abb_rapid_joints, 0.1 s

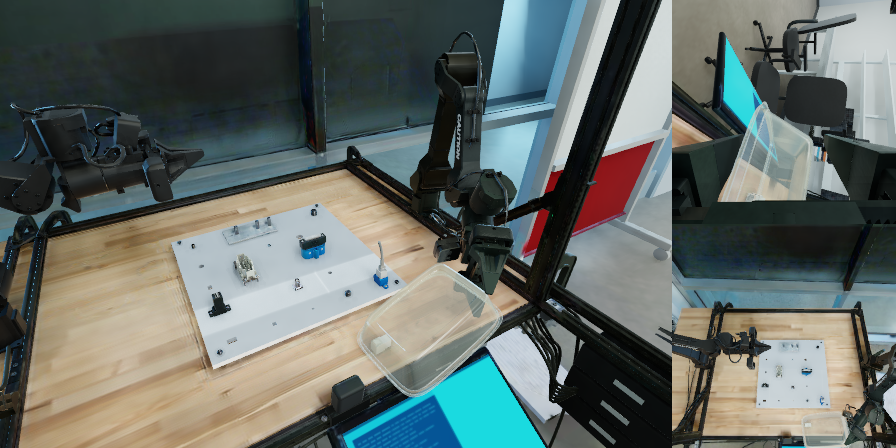R joints 69 99 26 52 17 96, 191 367 85, 59 73 -34, 21 27 94, 79. Camera 635 667 536, -41 -74 -53, -88 48 0
MoveAbsJ [69.5,99.1,26.5,51.9,17.5,95.8], vmax, fine, tool0;
g_MoveTo 79.2;

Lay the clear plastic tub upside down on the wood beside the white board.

MoveAbsJ [69.0,101.0,27.9,48.0,14.1,95.8], vmax, fine, tool0;
g_MoveTo 79.7;
